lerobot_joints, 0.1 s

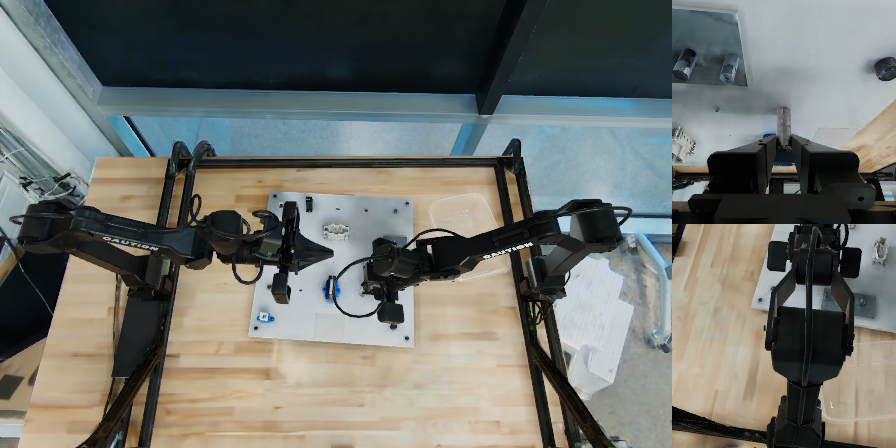R joints 2 95 51 -8 0 0, 409 16 71, 61 3 -79, -3 100 1, 16. Camera 474 300 1039, 1 -42 -91, -100 -1 0
{"j1.pos": 2.2, "j2.pos": 95.5, "j3.pos": 51.4, "j4.pos": -8.2, "j5.pos": 0.0, "j6.pos": 0.4, "grip.pos": 20}

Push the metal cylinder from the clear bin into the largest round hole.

{"j1.pos": 2.0, "j2.pos": 98.4, "j3.pos": 56.3, "j4.pos": -14.1, "j5.pos": -0.3, "j6.pos": 0.4, "grip.pos": 0}
